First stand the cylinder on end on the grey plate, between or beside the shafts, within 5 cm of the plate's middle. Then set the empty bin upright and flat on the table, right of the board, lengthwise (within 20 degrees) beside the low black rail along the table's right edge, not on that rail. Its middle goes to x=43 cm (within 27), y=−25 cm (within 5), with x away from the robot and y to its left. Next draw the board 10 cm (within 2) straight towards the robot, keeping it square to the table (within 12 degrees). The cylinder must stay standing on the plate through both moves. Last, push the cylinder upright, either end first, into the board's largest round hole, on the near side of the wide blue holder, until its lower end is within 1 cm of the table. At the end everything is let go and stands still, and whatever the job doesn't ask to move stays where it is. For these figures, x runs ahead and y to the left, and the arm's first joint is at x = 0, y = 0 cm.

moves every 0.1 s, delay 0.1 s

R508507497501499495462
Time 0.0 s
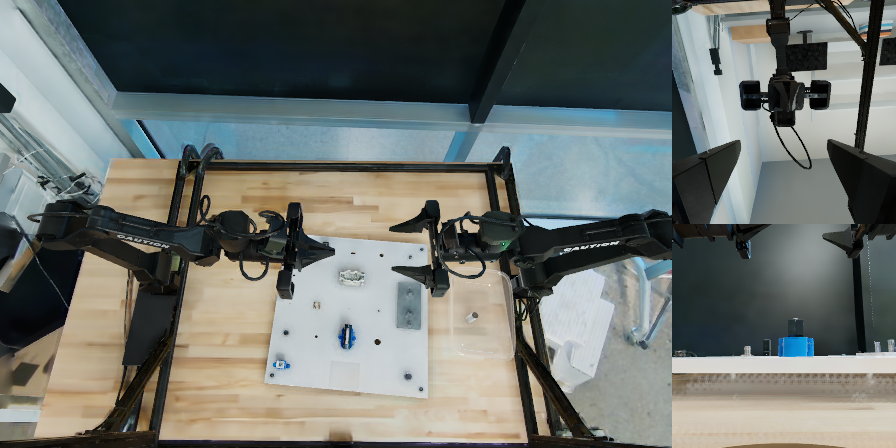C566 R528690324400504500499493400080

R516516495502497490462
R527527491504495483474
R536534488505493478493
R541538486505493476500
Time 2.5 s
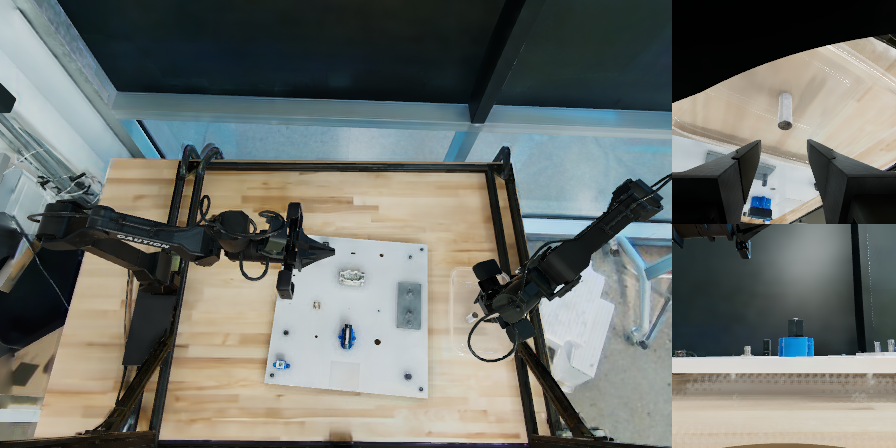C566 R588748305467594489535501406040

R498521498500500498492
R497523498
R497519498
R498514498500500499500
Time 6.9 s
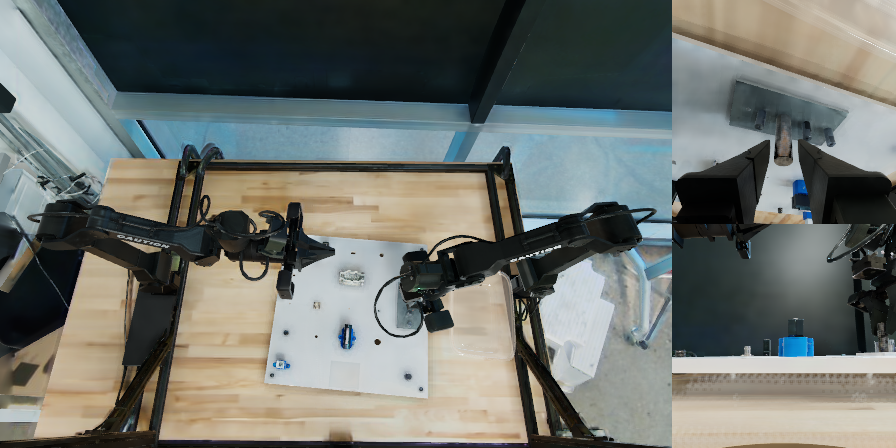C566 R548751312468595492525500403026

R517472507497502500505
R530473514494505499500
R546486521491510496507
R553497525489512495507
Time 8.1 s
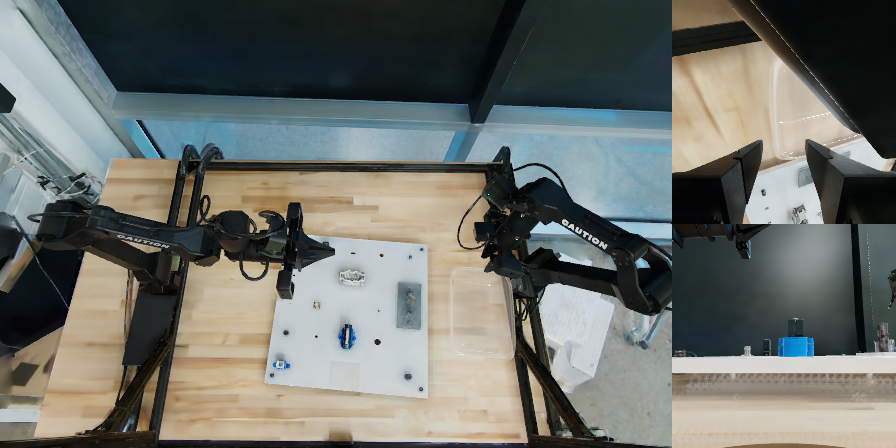C566 R595745334475592469488466407039

R505508500
R502503501
hold
hold
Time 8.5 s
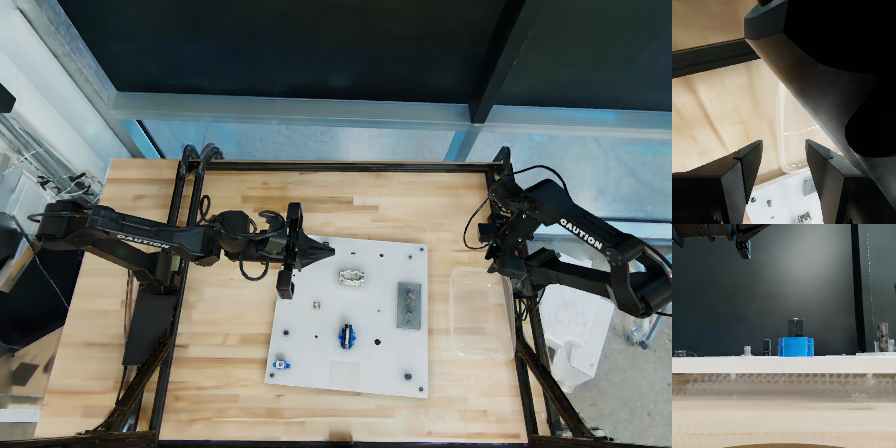C566 R598748334475592469487465407039

hold
hold
R497508498500499500491
R495515495500499500491
R493521494501499500494
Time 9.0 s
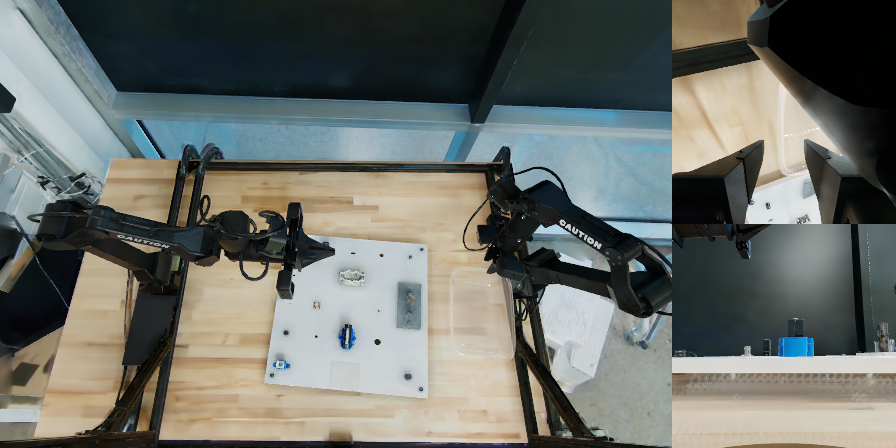C566 R597750333476592469488465407034

R492522494
R493518495
R496514496500499500500
R498507499500499500469
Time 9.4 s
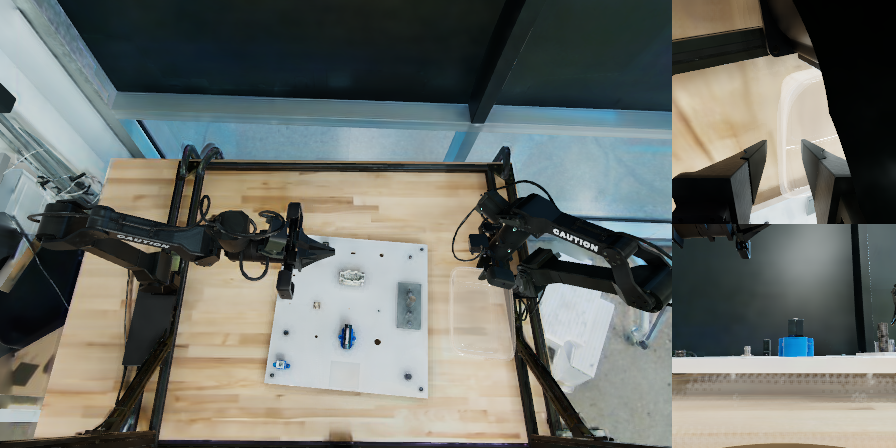C566 R595758331476592470488466407031

R499502500500500500469
R499500500500500500482
R499499500500500500495
R499499501500500500495
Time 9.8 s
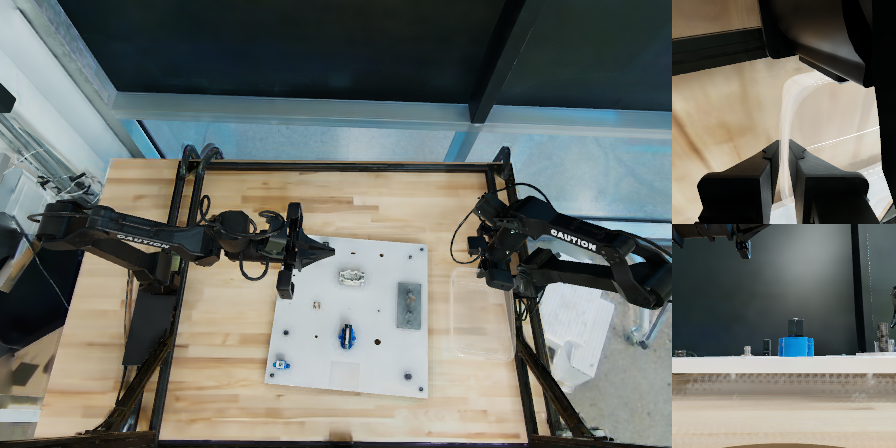C566 R594759331477592469489466407006

R499500501500500501495
R500500500
hold
hold
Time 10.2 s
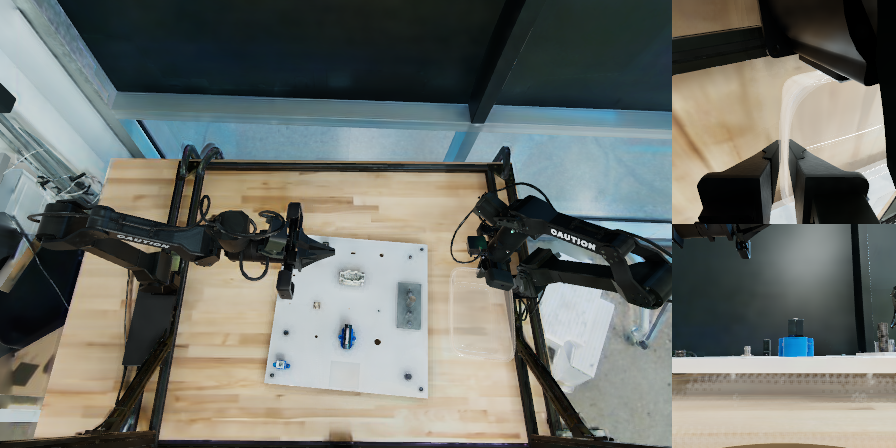C566 R594759331476592469489466407006

hold
R491494500
R481487500
R469474503
R461464506
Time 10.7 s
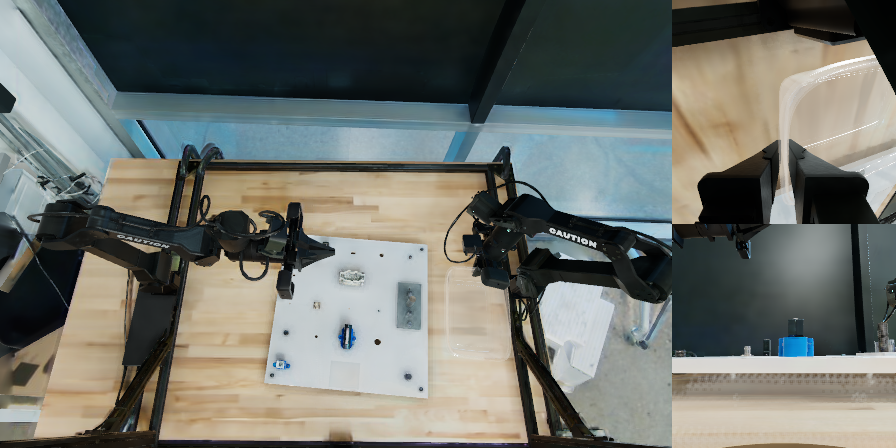C566 R589755331476592469489466406005

R473453516497502501496
R489447524495503501500
R499455529495505501500
R499464529496506501500
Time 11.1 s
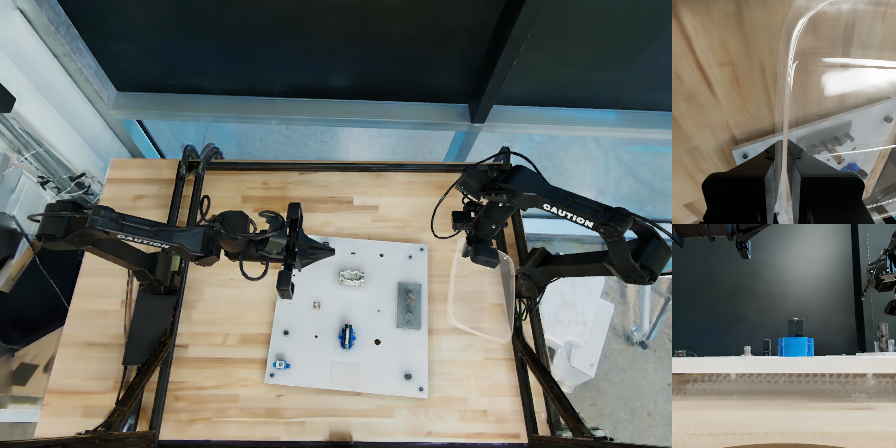C566 R580739337475591467487463408001

R499478531498516501499
R498485532499523501499
R498492534499527500499
R497493537500527501499
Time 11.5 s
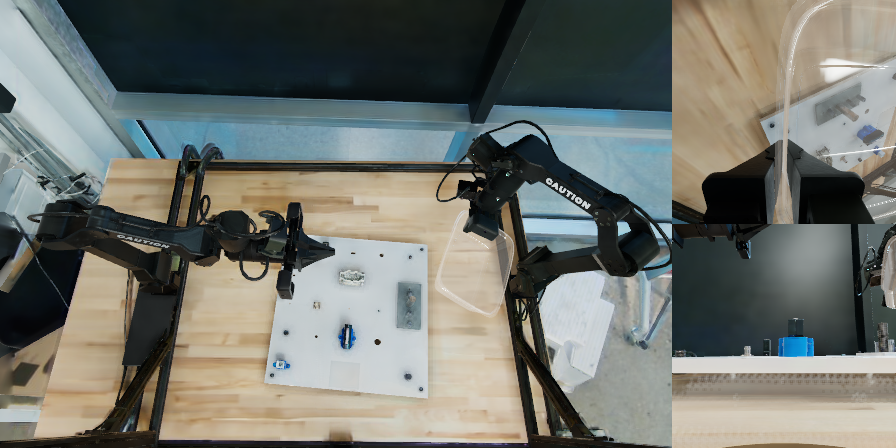C566 R580729351466590471466460415001

R497497537500527501499
R496499535500527500499
R496502533500527500499
R496505532500527501499
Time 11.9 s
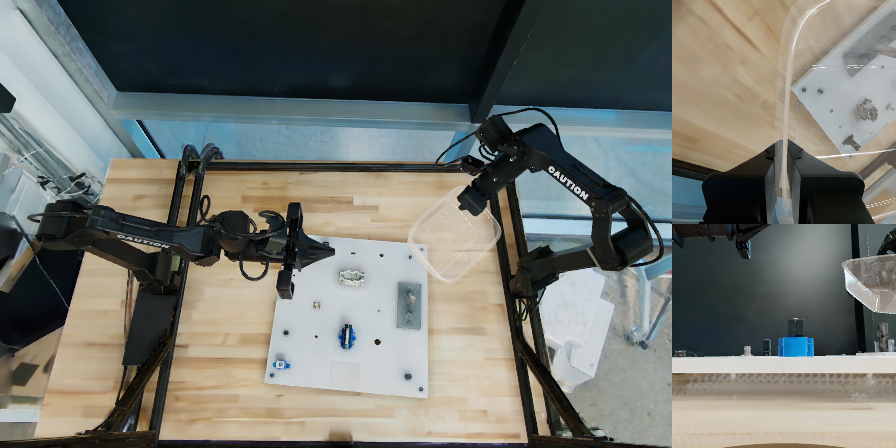C566 R578728364459590484440460431001

R495508528499527501499
R495510526499527500499
R495512524500527500499
R494514524500527501499
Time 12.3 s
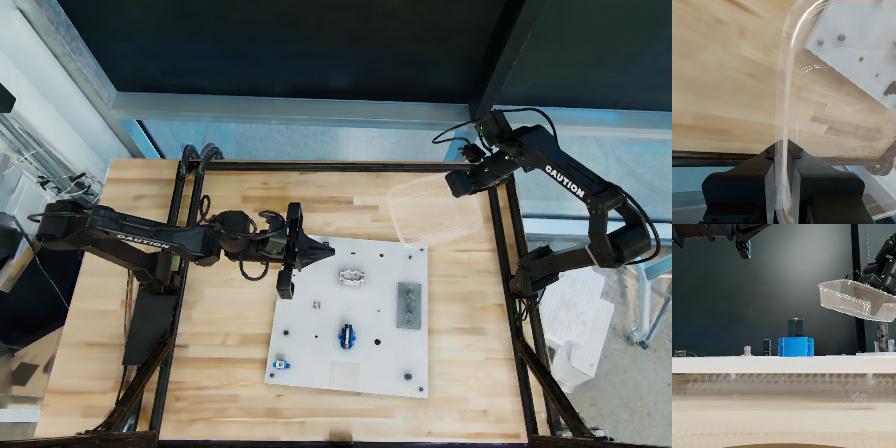C566 R576731377456590502417460461001

R494516520499527501499
R495517519500527500499
R496524516500520499499
R497531513500513497499
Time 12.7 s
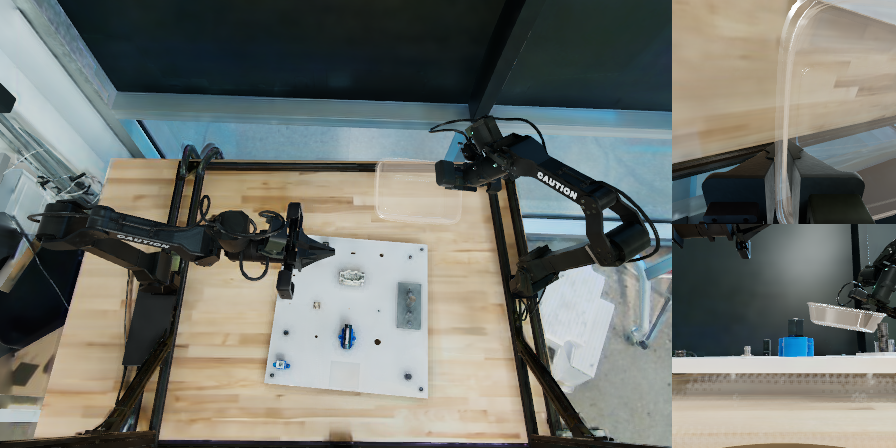C566 R574737384459590517409460490001

R499536507500505496499
R500538502500501495499
R501531500499500497499
R500522500
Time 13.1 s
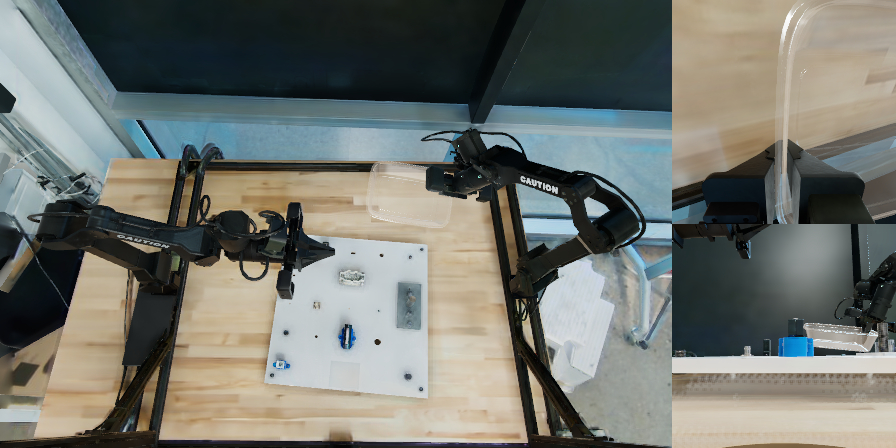C566 R574752387466592521406465501001

R500516500
R500514500
R500508500
R500503499
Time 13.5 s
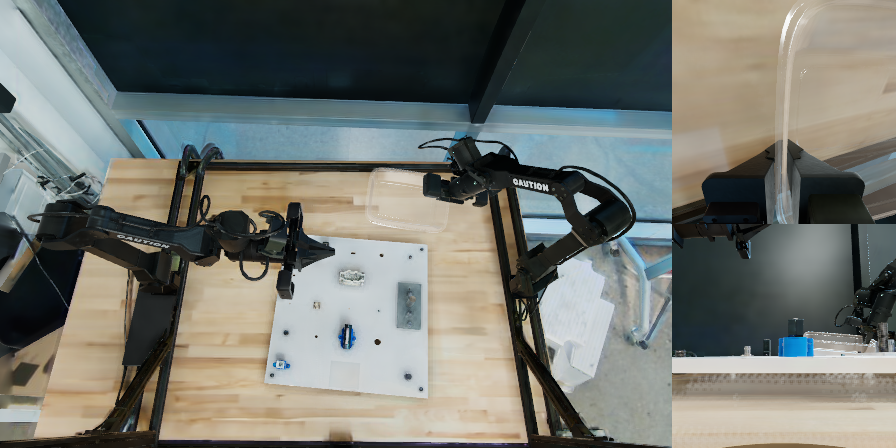C566 R574758387467592521406466501002

hold
hold
R501501501498499499499
R502502503495499499499
R501503504492499499499
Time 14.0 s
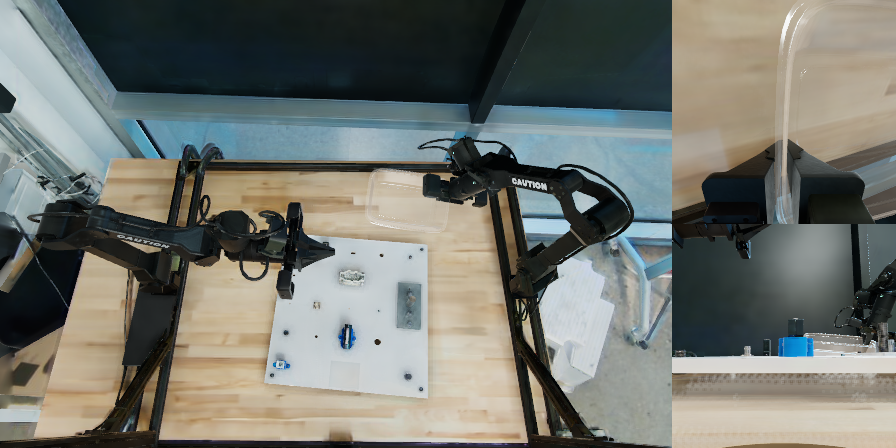C566 R574759388467593519406467501002

R500504503491499499499
R500504503491498499499
R500503503494499499499
R500503503494499499499
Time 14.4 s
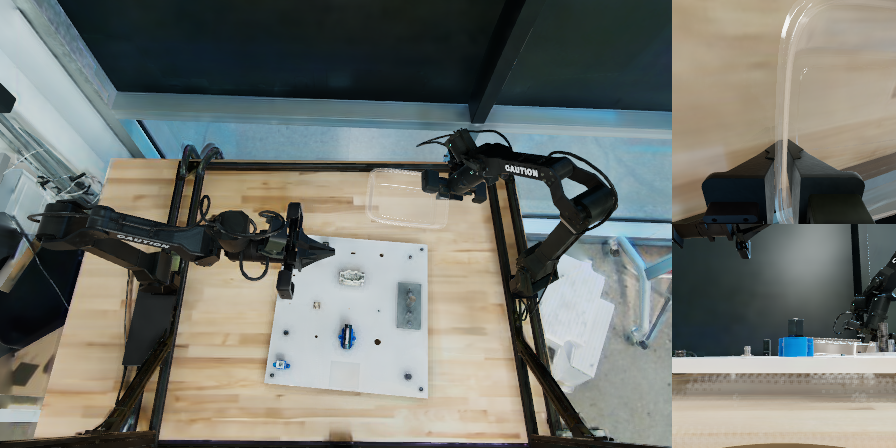C566 R574760389469595508405468503002

R499504503493498499499
R500504503492498499499
R499503504493499499499
R500504503492499498499
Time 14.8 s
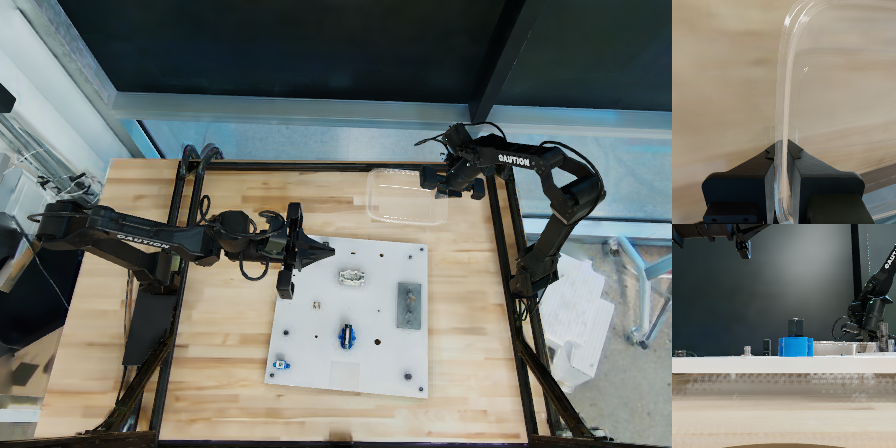C566 R574762390470595498405470505002

R500505502492499498499
R499504503493498499499
R499503503494499500499
R500504502495499499499
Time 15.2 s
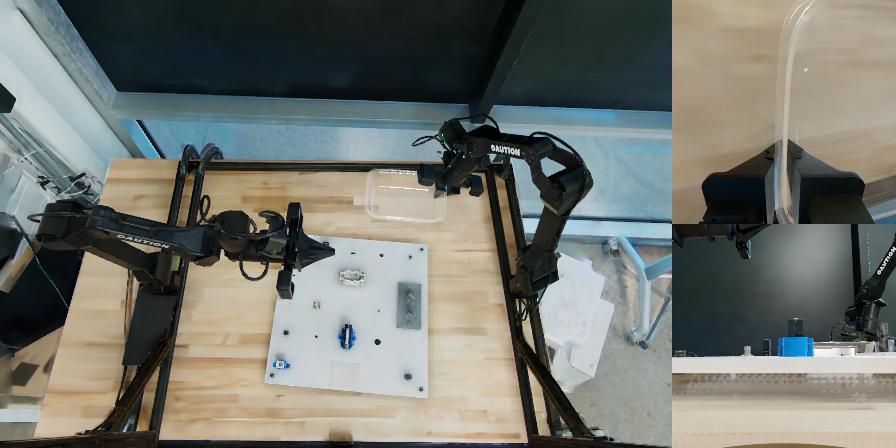C566 R574764391472595488404473506002

R500505501496499499499
R500503501
hold
hold
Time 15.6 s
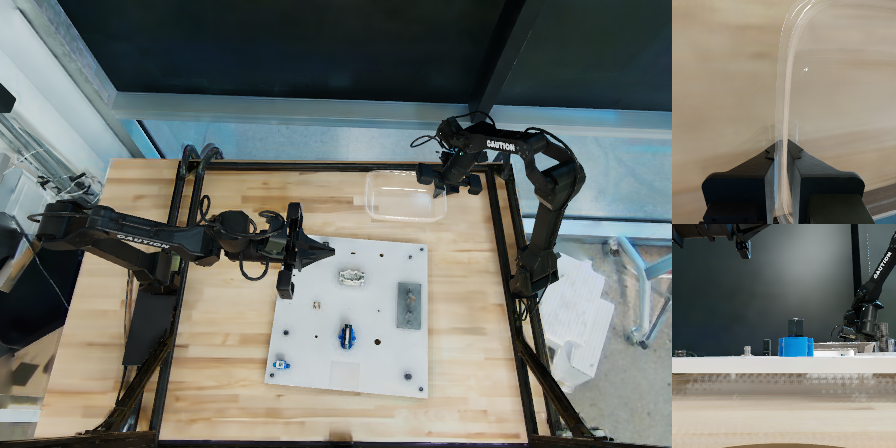C566 R574765392473595484404474507002

hold
R500500500500500500519
R500500500500500500519
R500500500500500500515
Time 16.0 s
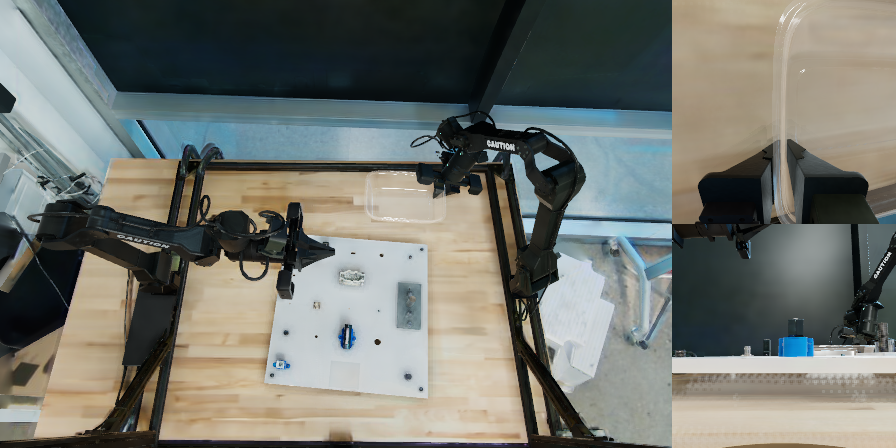C566 R574765392473595484404474507011

hold
hold
hold
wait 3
R503490501500500500514
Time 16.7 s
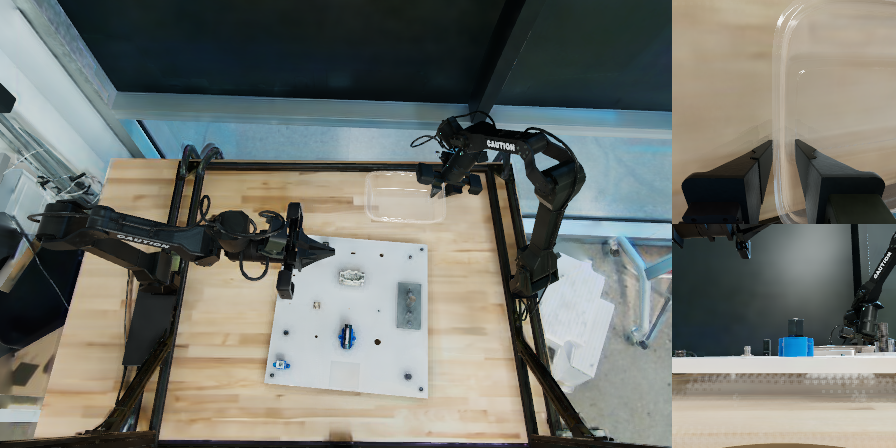C566 R574765392473595484404474507020

R506479502500500500514
R509463505500500500509
R511453506
R507457494504495501500
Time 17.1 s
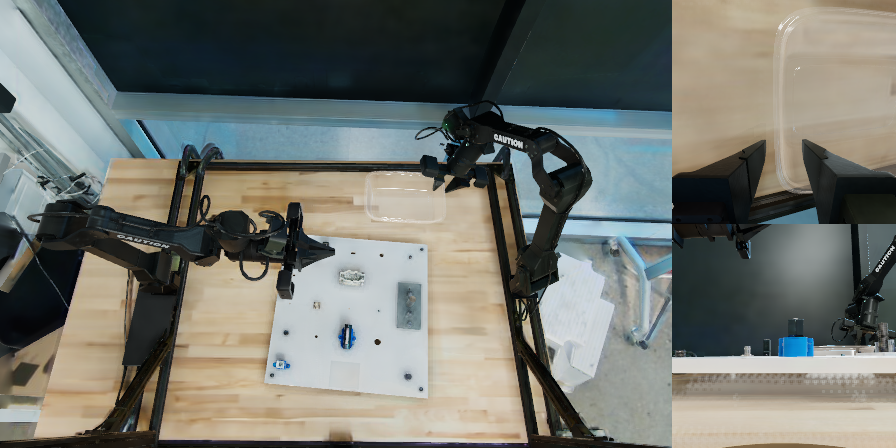C566 R576755393473595484404474507033

R500467480506490502500
R491480462509484503486
R486487451511480504486
R484491445512478504491
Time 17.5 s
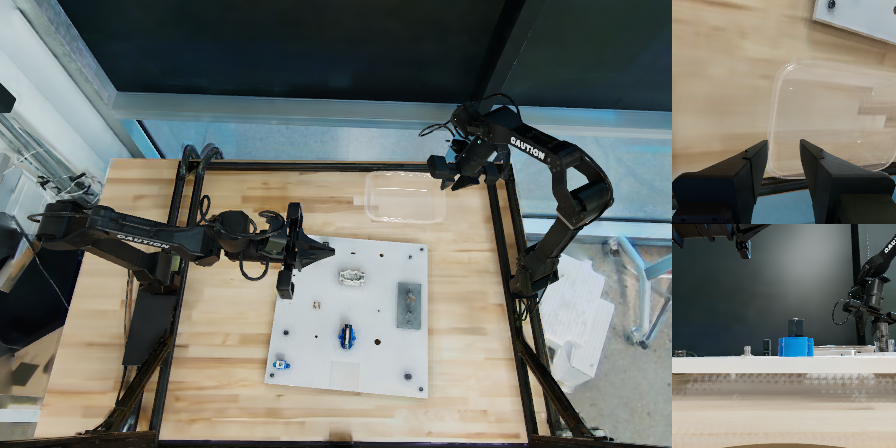C566 R576743386473595487404472493029

R483491447513478505500
R484491446512478505500
R484491446512478504500
R484491446512478504500
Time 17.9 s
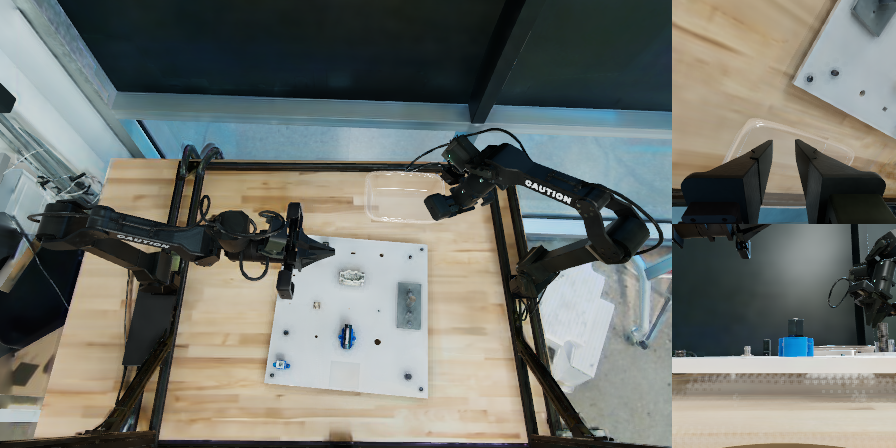C566 R569739361469595494416470455020

R484491446512478504500
R485493447512478504500
R484494448512478505500
R484497448513478505500
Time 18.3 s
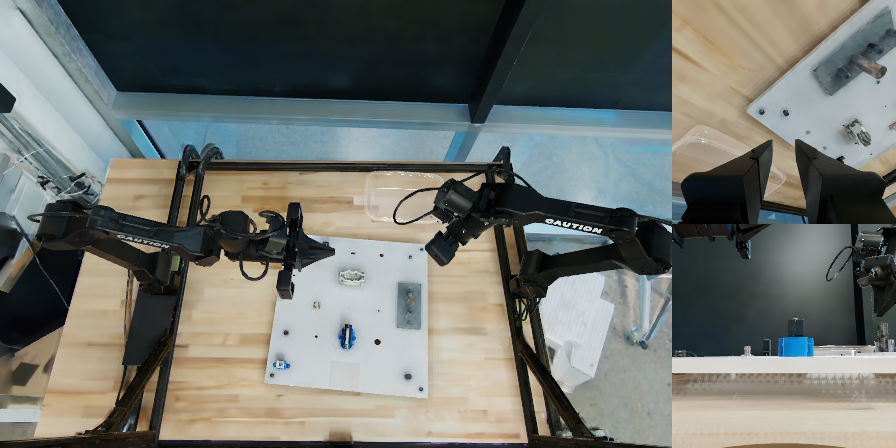C566 R562735340464593500437476426020

R485499447512479505500
R486503446512479505500
R486505446512479505500
R487509448513478504500
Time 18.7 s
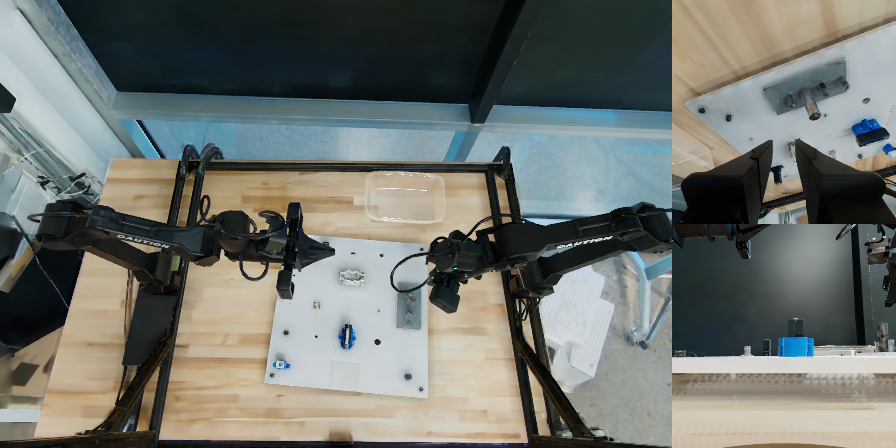C566 R556736319457590504464487408020

R487511449513478504500
R488519462509485504500
R488526475504492503500
R493525489501497500500
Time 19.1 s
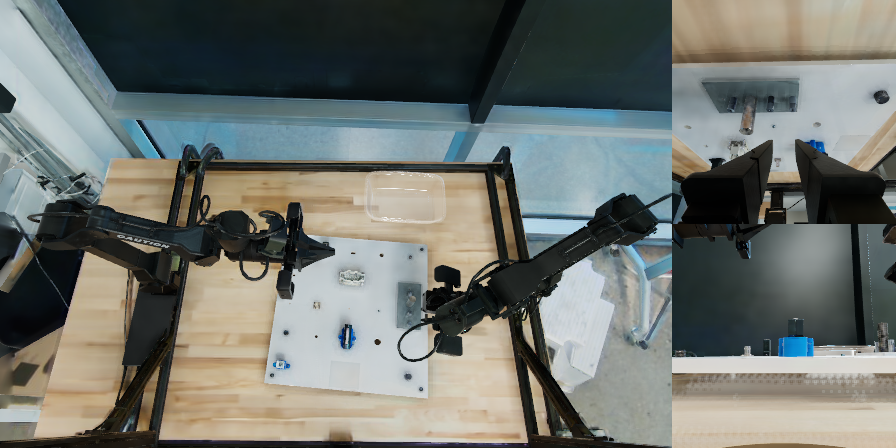C566 R551742301451587505490500401020

R495519495
R498510499
R500504500
hold
